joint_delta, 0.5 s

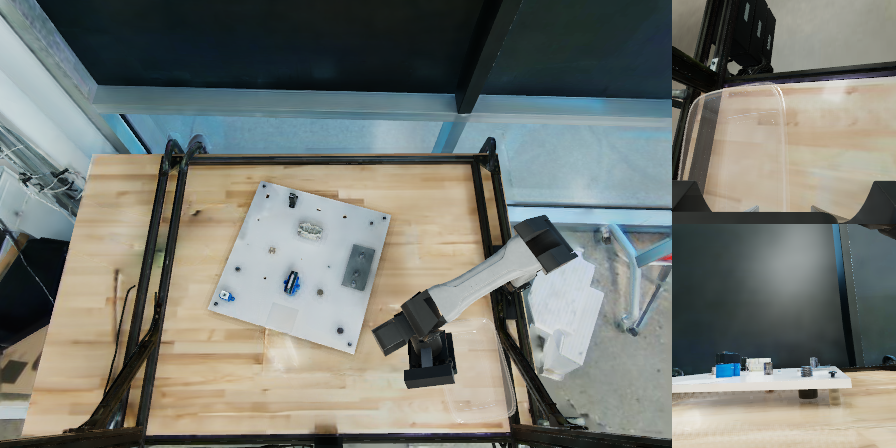R joints 27 102 74 -67 -39 -64, 213 197 88, -35 53 -77, 93 9 -36, 45. Camera 448 294 1081, -1 -39 -92, -100 0 1

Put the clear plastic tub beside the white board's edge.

R504500497512499506499
